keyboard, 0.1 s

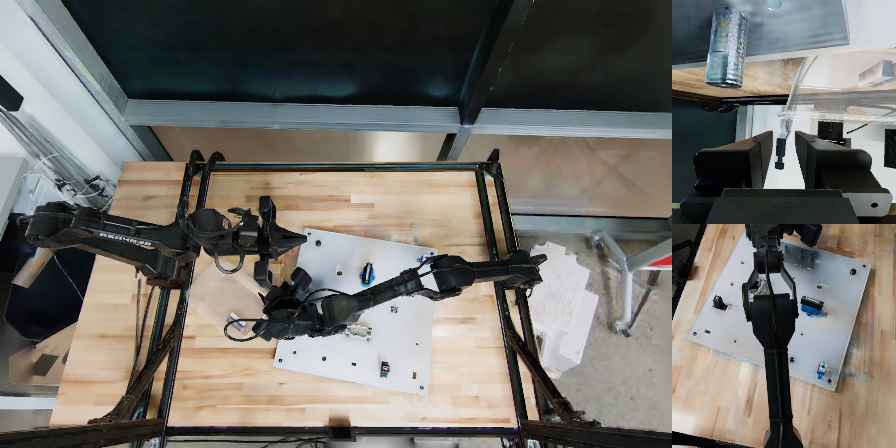R -183 949 250, -74 42 53, -57 6 -82, 19. Camera 1031, 0 91 42, 100 0 0

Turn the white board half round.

> d1 r1 s1
